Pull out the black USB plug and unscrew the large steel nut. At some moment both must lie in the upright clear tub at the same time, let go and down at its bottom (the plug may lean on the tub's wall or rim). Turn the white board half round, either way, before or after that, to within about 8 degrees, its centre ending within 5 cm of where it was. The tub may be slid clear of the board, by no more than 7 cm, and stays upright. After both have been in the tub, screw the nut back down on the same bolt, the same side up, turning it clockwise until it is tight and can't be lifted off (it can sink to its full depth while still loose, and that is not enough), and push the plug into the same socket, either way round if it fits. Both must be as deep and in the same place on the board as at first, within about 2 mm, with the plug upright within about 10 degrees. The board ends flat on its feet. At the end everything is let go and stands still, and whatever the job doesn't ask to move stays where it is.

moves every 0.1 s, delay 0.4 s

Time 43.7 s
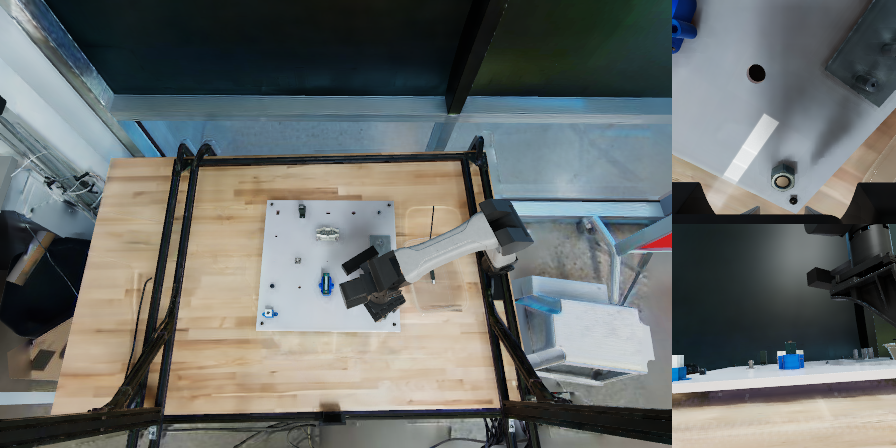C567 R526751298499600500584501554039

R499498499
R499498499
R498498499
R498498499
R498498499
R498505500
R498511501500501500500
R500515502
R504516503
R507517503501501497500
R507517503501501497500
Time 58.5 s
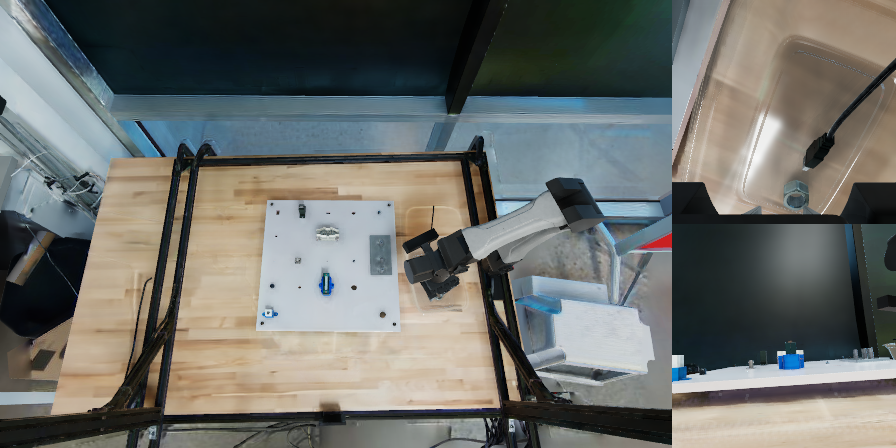C567 R561761313495600500589504546037

R510512501501500495500
R510512501501500496500
R510511501501500496500
R510510502501500496500
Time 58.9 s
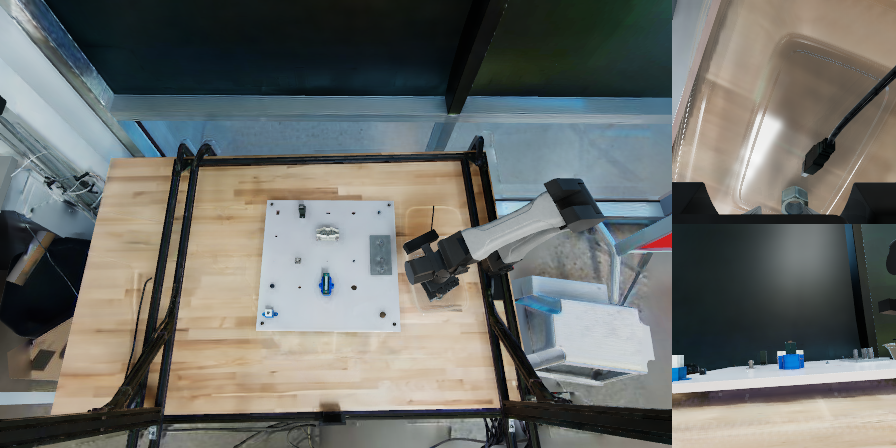C567 R562763313495600500589505546037

R510510502501500496500
R510510502501500496500
R510510502501500496500
R510510502501500496500
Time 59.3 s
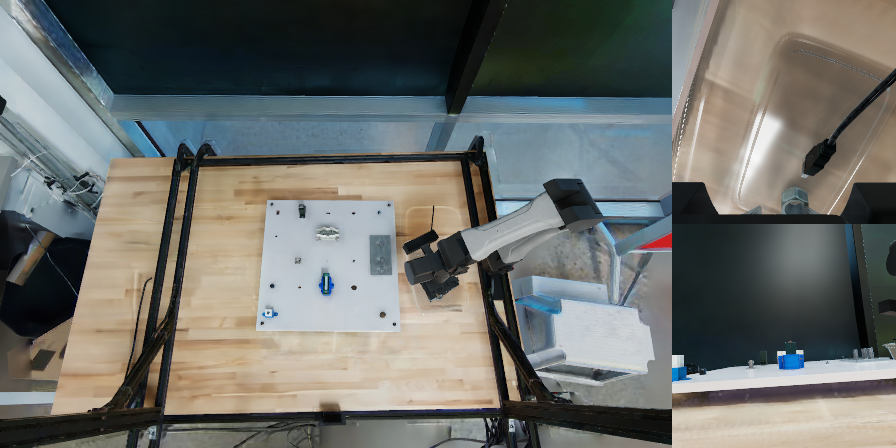C567 R562764313495600500589504546037

R510510502501500496500
R510510502501500496500
R510510502501500496500
R510510502501500496500
R510510502501500496464
R510510502501500496464
R508507502501500497479
R507507502
R507507502
R507507502
R506507502
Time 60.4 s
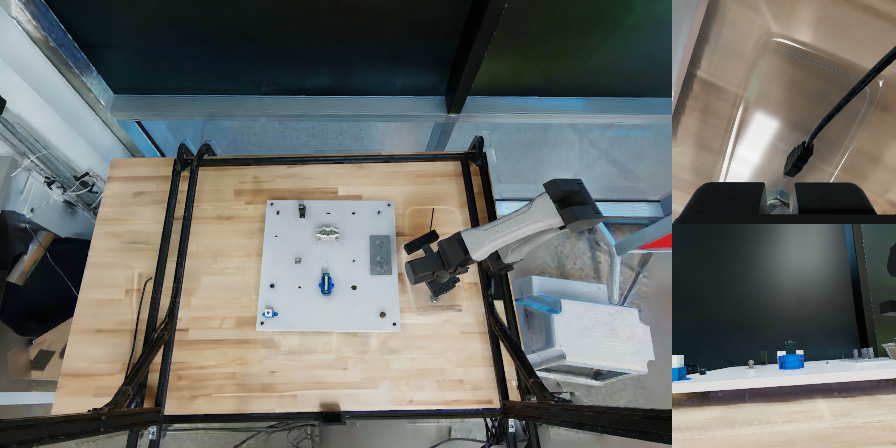C567 R563764313497600500589503546000

R506506502
R507507502
R507507502
R506507502
R507507502
R506506502
R506507502
R506507502
R506506502
R507507502
R506507502
R507507502
R503498501
R499489500
R497487500501500498514
R491487498500500501510
R490490498499500502528
R494493499500500501516
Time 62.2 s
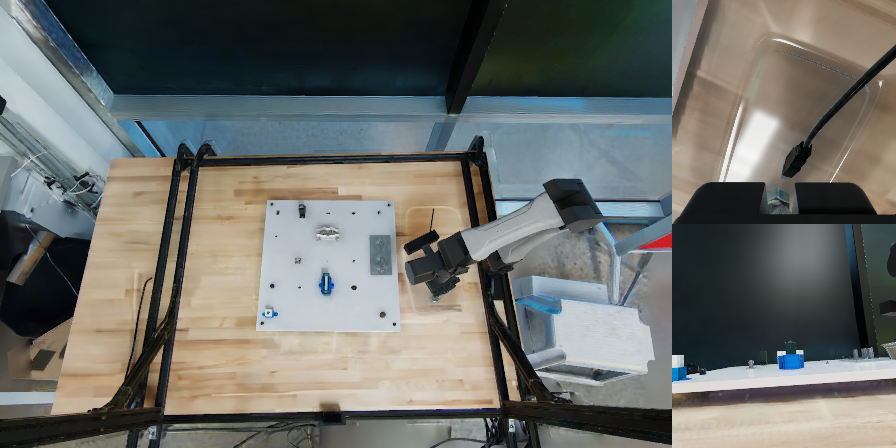C567 R564764313498600500589502546000

R495495499500500501523
R495496499500500501512
R494496499500500502506
R494496499
